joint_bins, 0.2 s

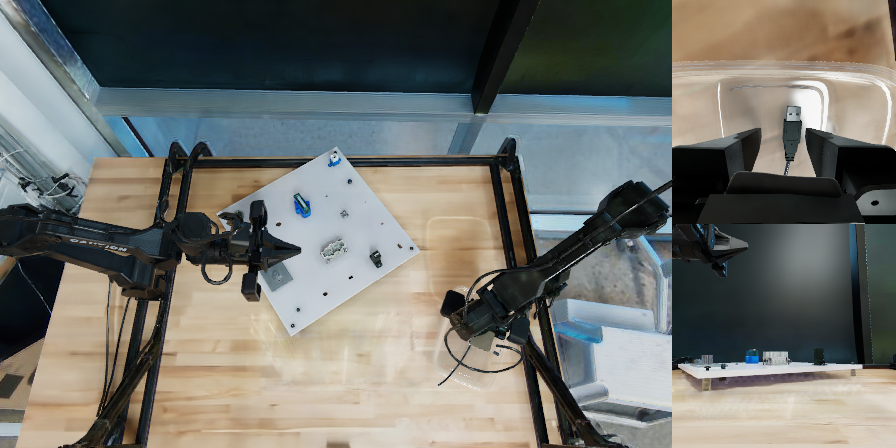R joints 29 71 26 -41 -2 -37, 140 87 19, 2 8 -100, -91 40 2, 39. Camera 463 293 1046, 0 -42 -91, -100 2 -1

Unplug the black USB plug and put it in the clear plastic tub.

128 117 141 103 128 128 128
